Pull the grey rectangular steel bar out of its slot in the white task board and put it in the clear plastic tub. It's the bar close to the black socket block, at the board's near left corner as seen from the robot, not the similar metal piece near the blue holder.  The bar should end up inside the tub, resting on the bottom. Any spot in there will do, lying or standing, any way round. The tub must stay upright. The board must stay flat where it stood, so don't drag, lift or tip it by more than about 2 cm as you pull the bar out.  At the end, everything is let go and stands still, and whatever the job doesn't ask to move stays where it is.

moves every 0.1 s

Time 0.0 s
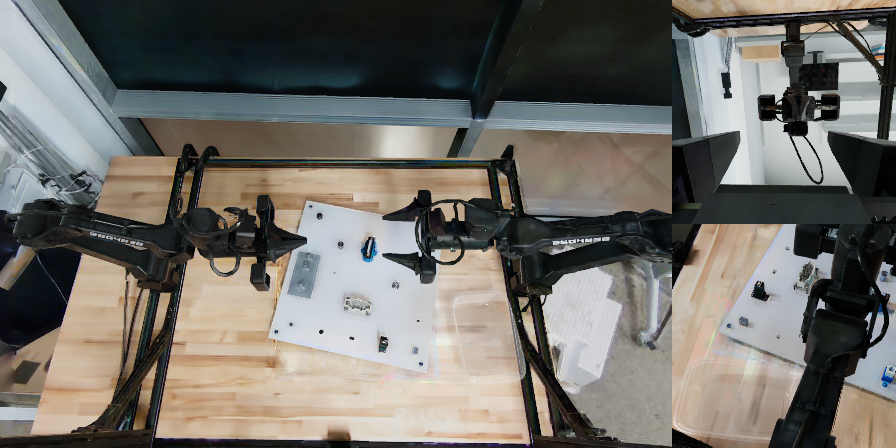C564 R519691335401512506494495400080

R505508489499501494460
R510516479499502488460
R513521474499502485472
R514522474499502485492
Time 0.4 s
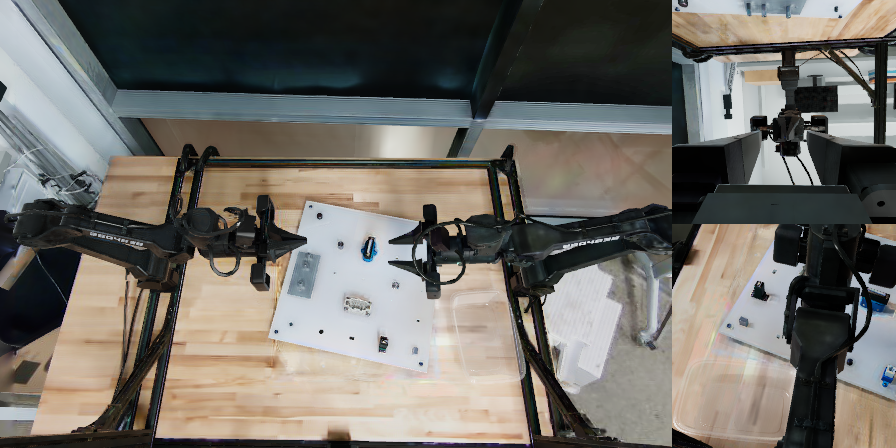C564 R523697326404527507492496400041

R511517479499501488500
R511518479499502488500
R512521477498502486500
R511519480498502488500
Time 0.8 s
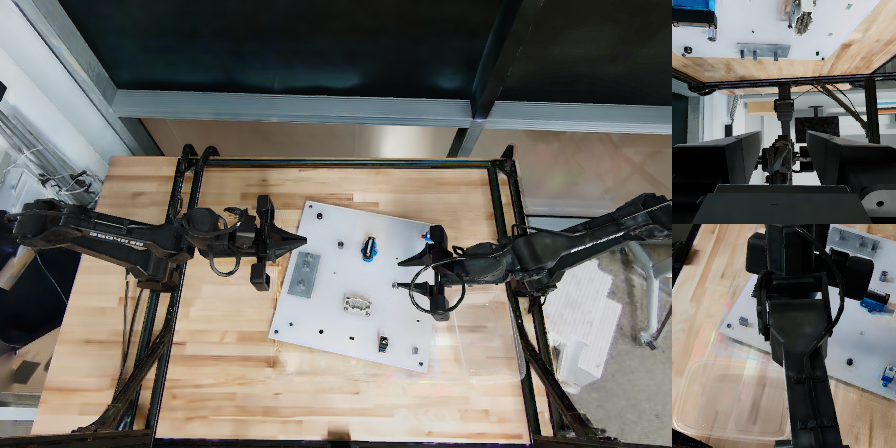C564 R528704317410544509489497401040

R510520481499502487500
R511523478499502486500
R510520480499502488500
R510521481499502488500
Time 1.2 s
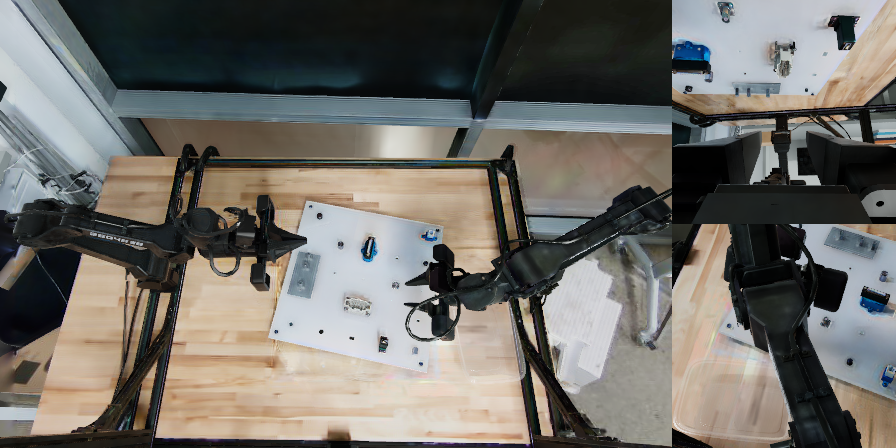C564 R532713309420559510486498401040

R511523478499502486500
R511521480499502487500
R510521482498502488500
R510524480498502486500
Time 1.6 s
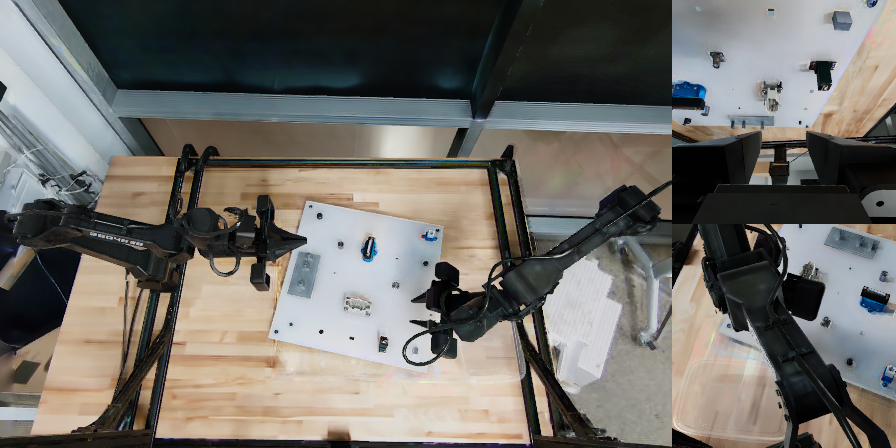C564 R537721302432572511483499401040

R510522482499501487500
R510521481499502488500
R510523481499502488500
R510522482499502488500
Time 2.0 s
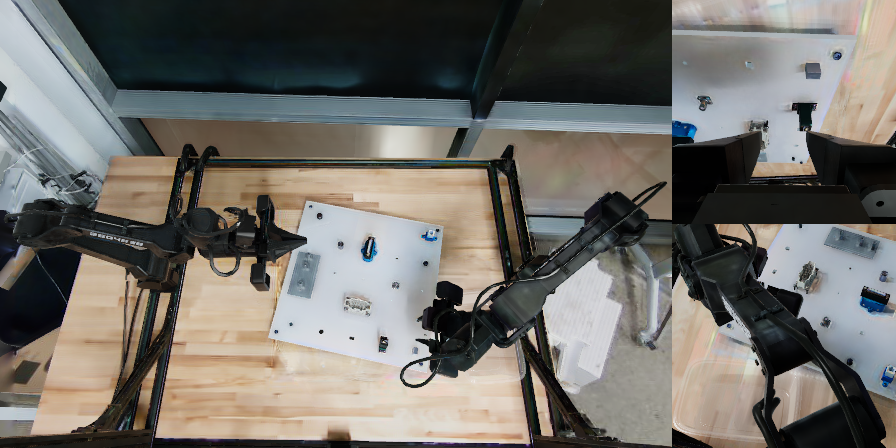C564 R541730294446583512480500402040

R505512490499501493500
R504510492500500494500
R504511492500500494500
R505512492499501494500
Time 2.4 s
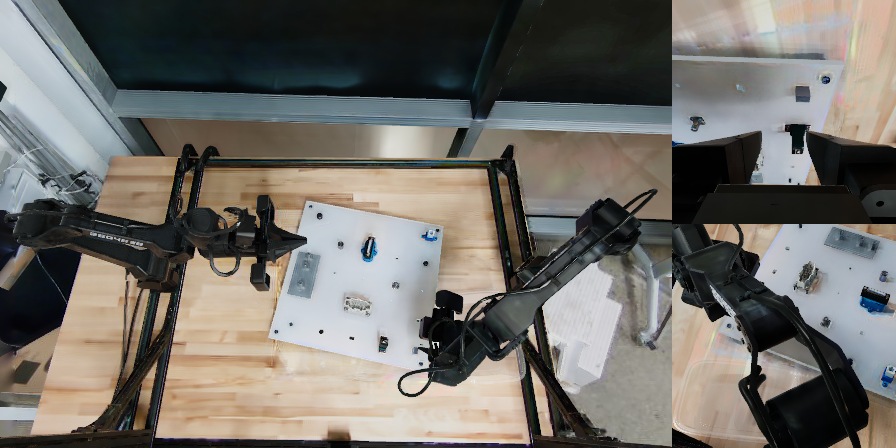C564 R543735291454588512479502402040

R504509493499501495500
R503507494500501496500
R502505496500501497500
R502505496500500497500
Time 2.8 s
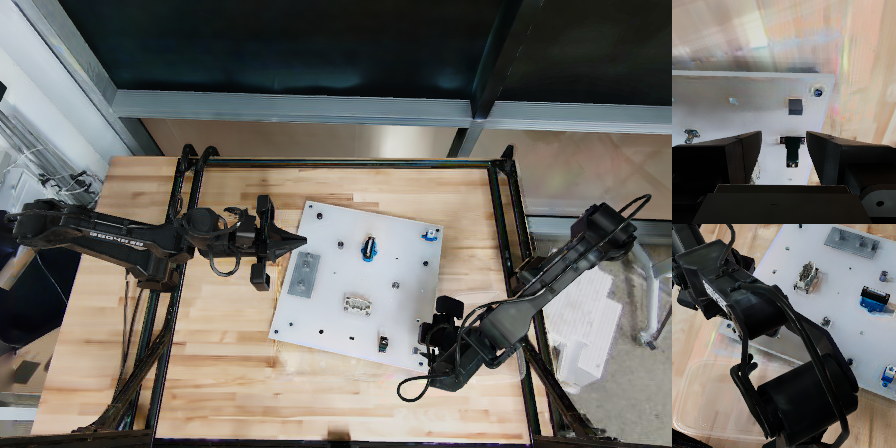C564 R544737288458590512478503402040

R502505496500500497500
R502505497500500497500
R502505497499501497500
R501503498
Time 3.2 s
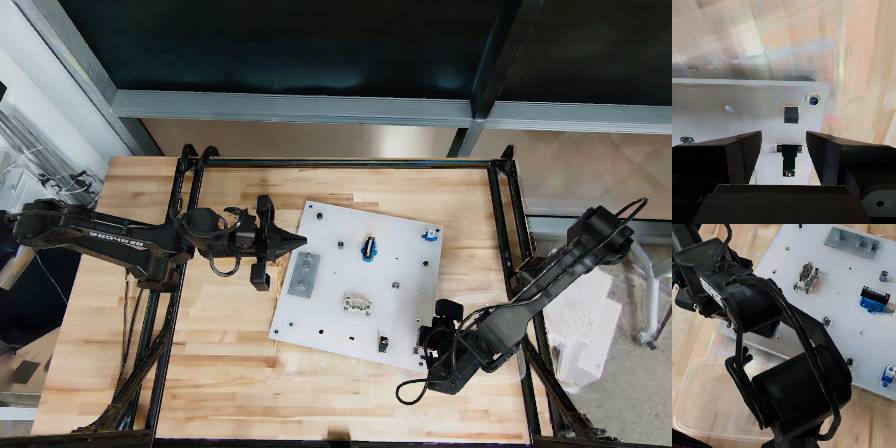C564 R545739287462592511478503402040

hold
hold
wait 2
R495512499
R490523497
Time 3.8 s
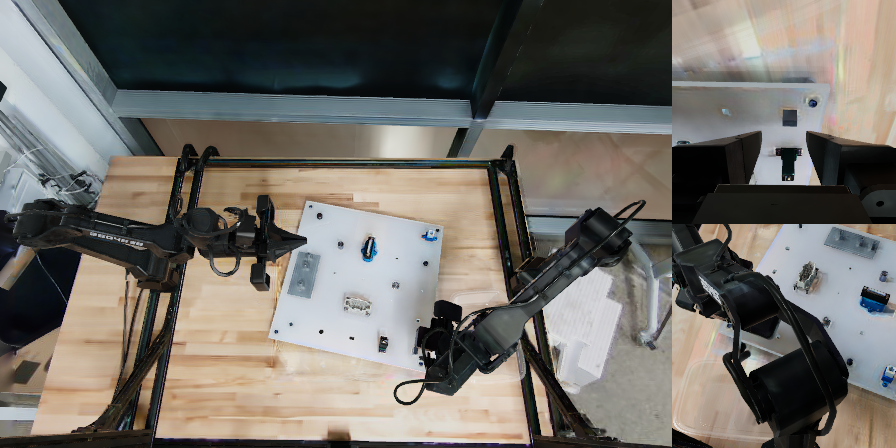C564 R543742287462592511477503403040

R490526498
R493522499
R497514500500500501495
R499508500500500501495
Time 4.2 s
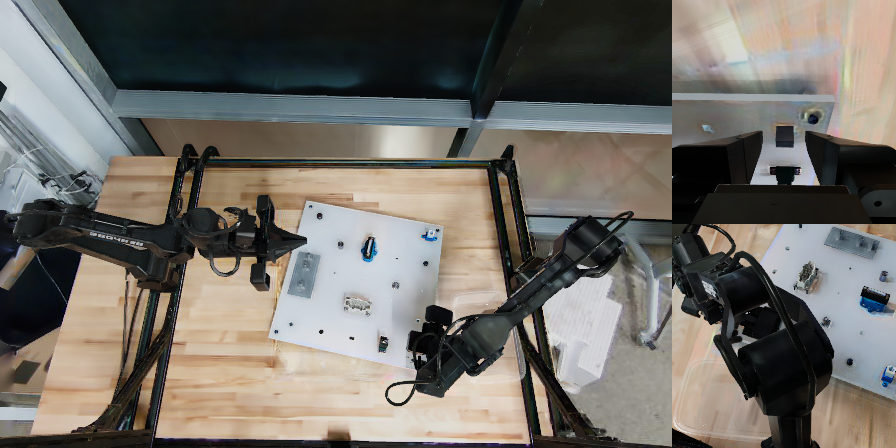C564 R541749286462592511477502403037

R500503500500500500461
R500501500501500500464
R500500500501500500477
R500500501500500500485
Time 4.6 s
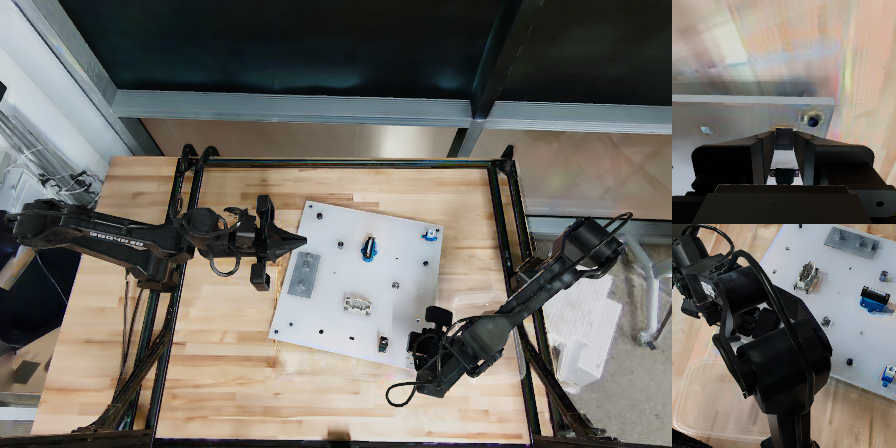C564 R541750286462592512477503403016

R500500501500500500485
R500500500500499500485
R500494500
R500488501
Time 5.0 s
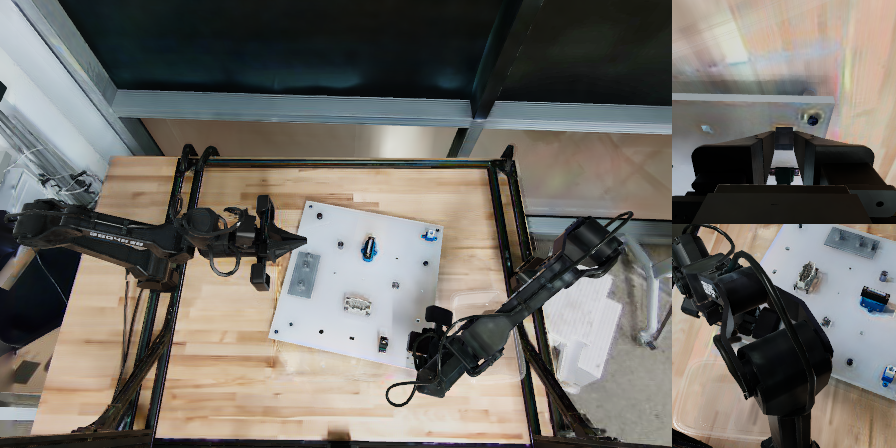C564 R541749286462592511478503403016

R500476500
R500468500
R504463500
R507461501
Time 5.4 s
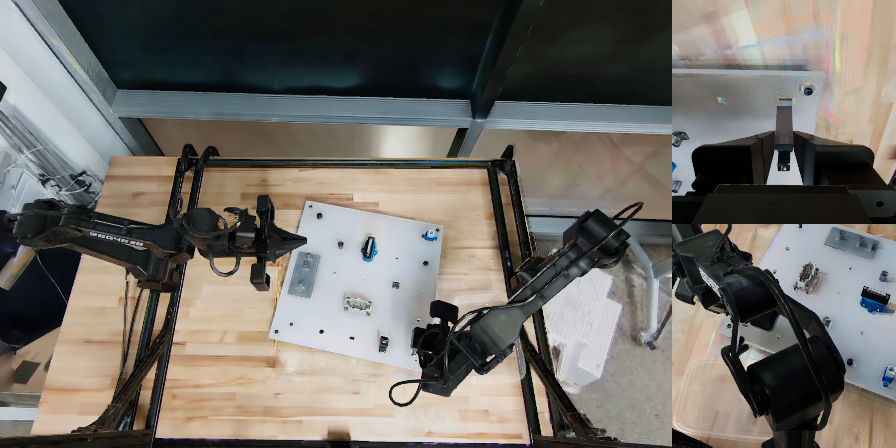C564 R542736286462592511478503402016

R505475500
R501492501
hold
hold
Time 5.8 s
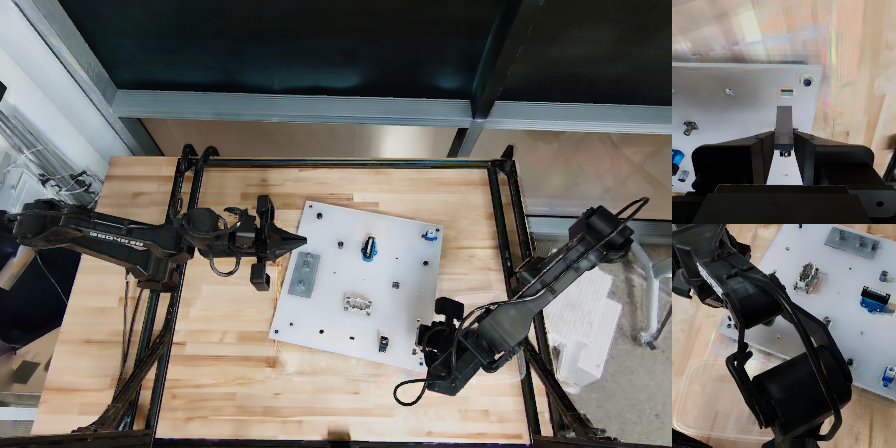C564 R543732286462592511478503402016

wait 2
R515498502
R530495502
R524496502
R524497502
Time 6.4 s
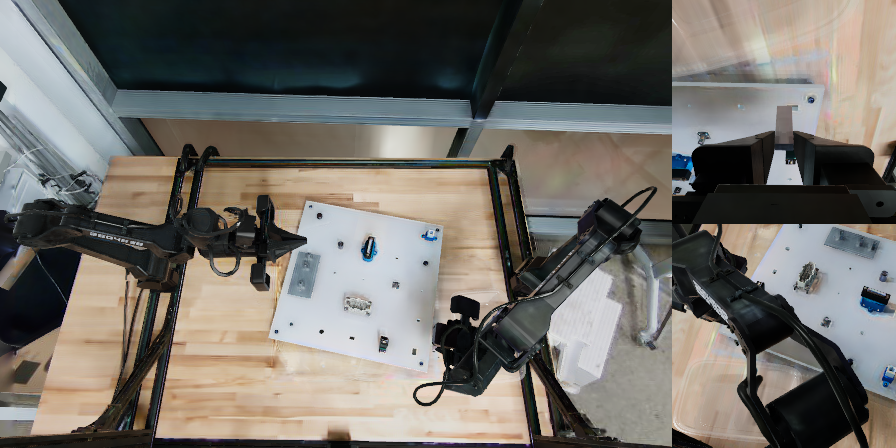C564 R551731287461592511478503402016

R530497503
R537496504
R523498503
R522502502
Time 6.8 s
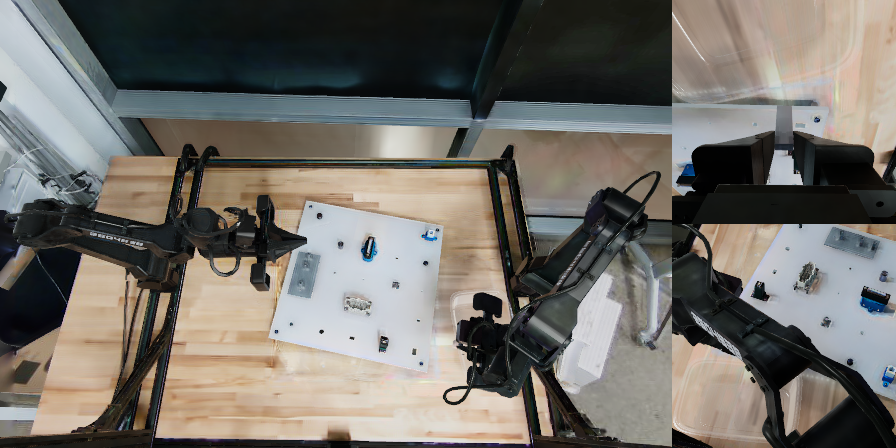C564 R563729288461591511478503402016

R529506503
R536508504
R522505503
R515513502500501500490
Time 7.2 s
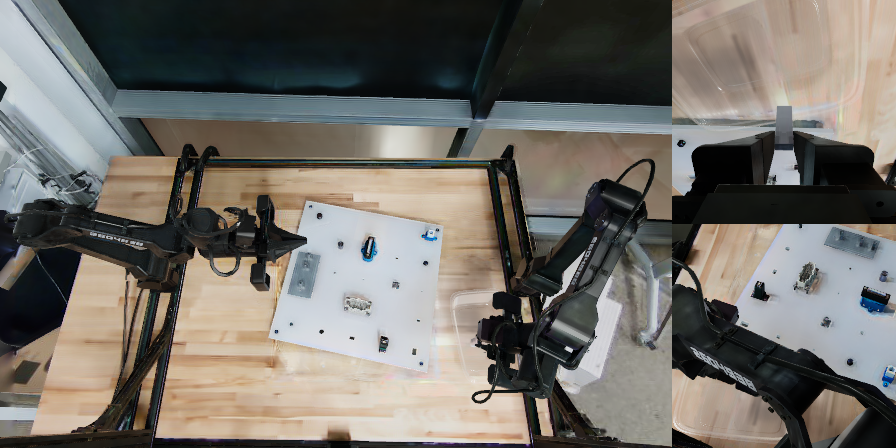C564 R573732289461591512478503403016

R515522502
R516525501
R512518501
R506516500
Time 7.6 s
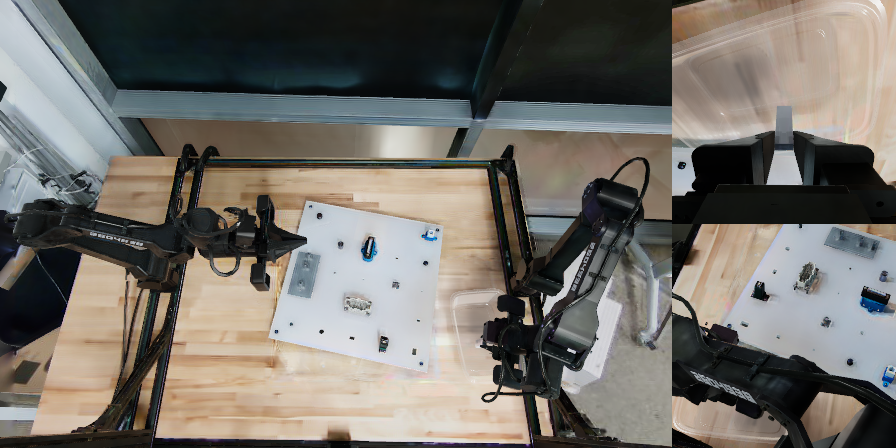C564 R579740290461591512478503403016

R503515500
R501513500
R501511501
R501509501
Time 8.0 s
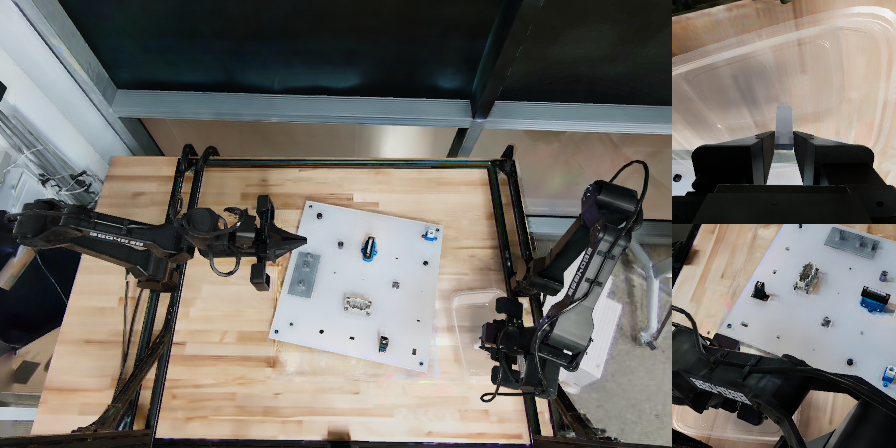C564 R579745290460591512478503403016

R500507500
R500505499
R500505500
R500506501
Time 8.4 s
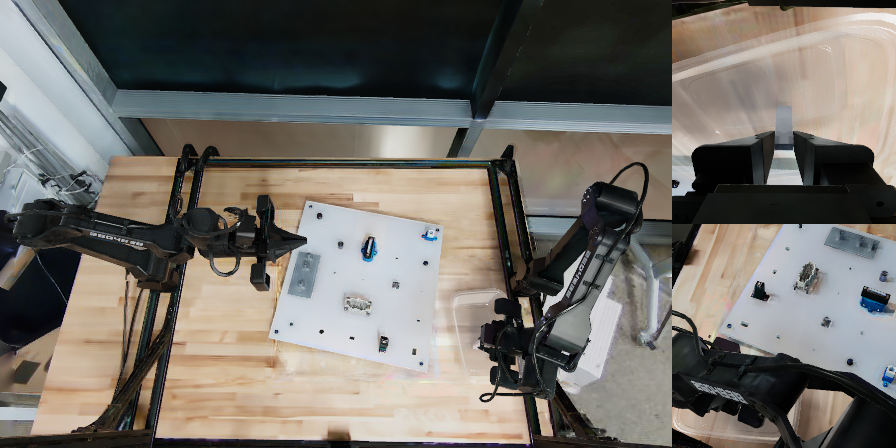C564 R579748290460591512478503403016

R500506500
R500504500
hold
hold
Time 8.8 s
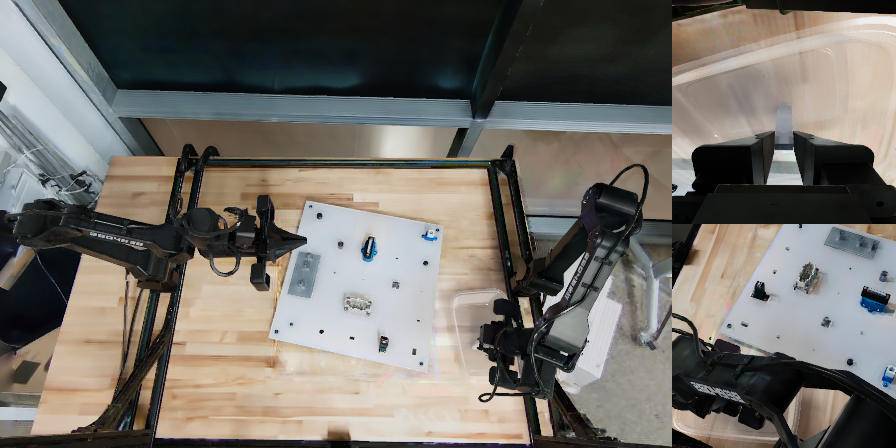C564 R579749290460591512478503403016

hold
R500499500500500500521
R500500500500500500521
R500490500500500500517
R500479500
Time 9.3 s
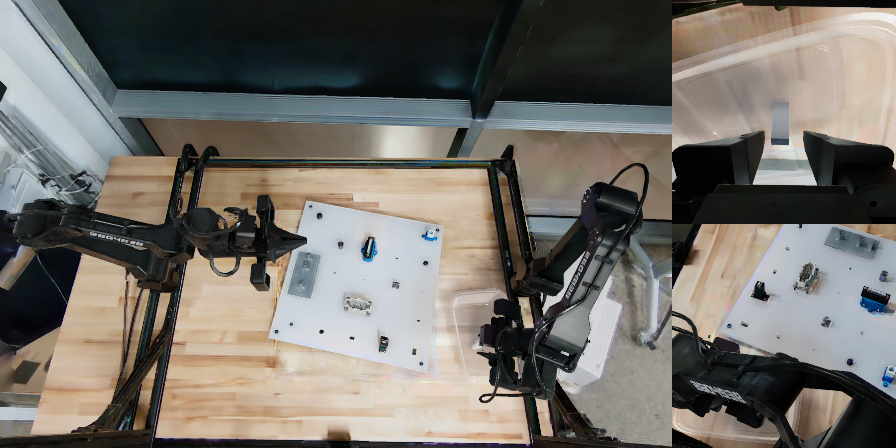C564 R579746289460591512478503403035

R500468500
R500463500
R500459499
R500459500
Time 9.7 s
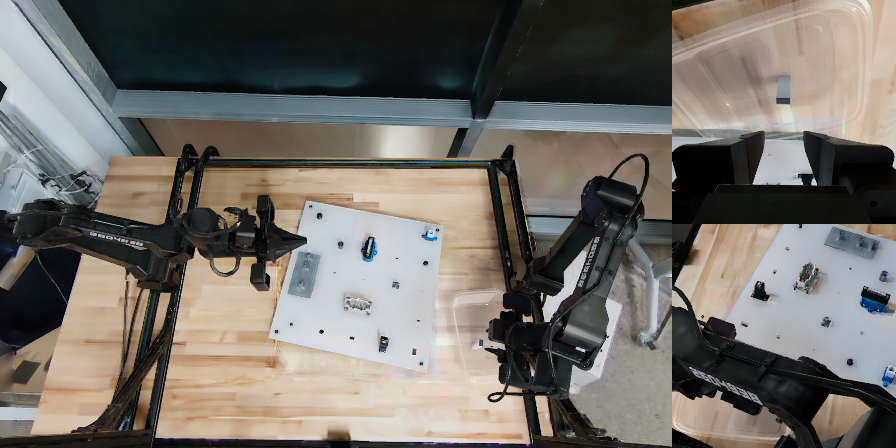C564 R579732289460591512478503403035

R500476500
R500492500
hold
hold
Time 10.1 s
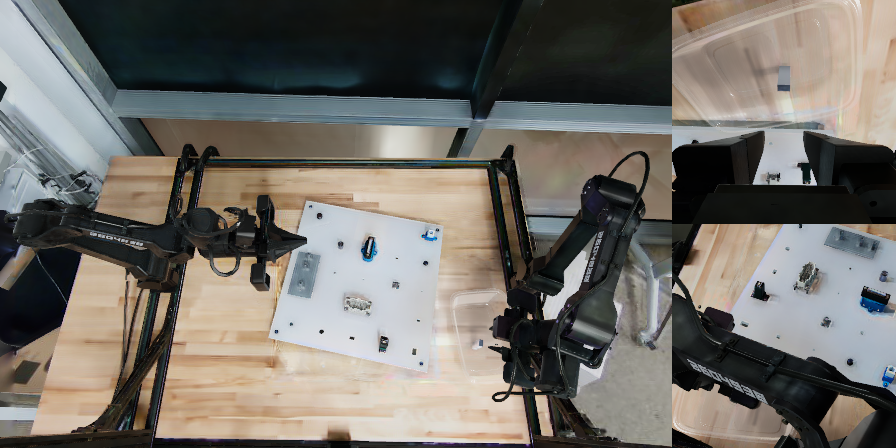C564 R579728289460591512478503403035

hold
hold
hold
hold
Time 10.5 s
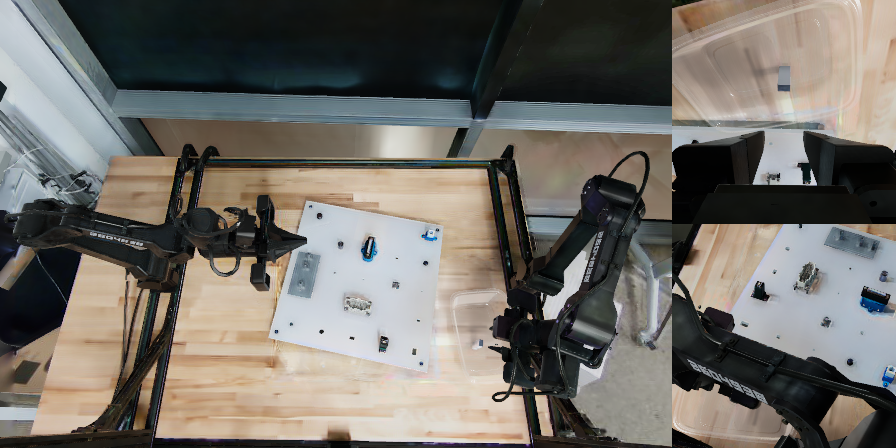C564 R579728289460591512478503403035

hold
hold
hold
hold
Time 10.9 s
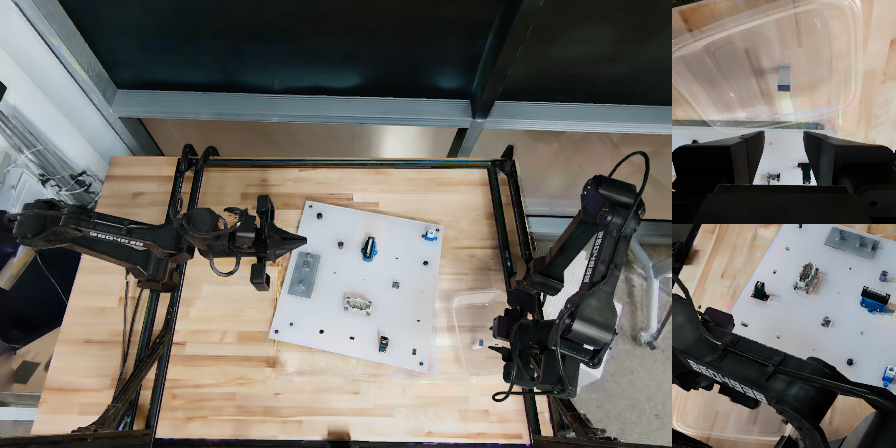C564 R579728289460591512478503403035

hold
hold
hold
hold
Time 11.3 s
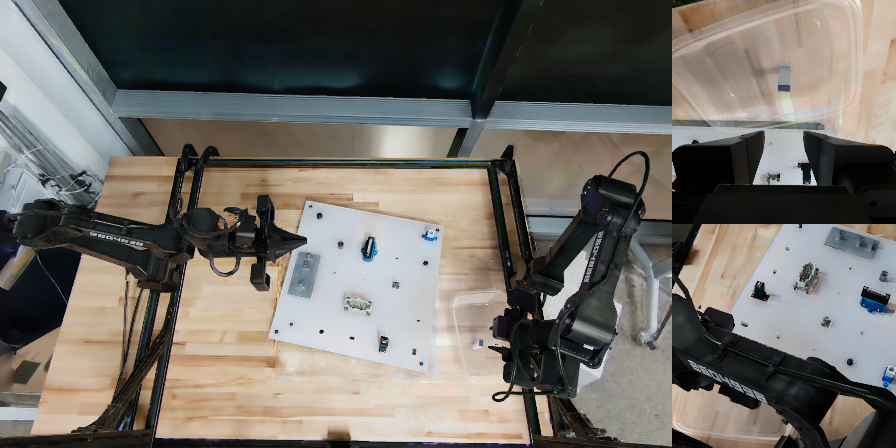C564 R579728289460591512478503403035

done
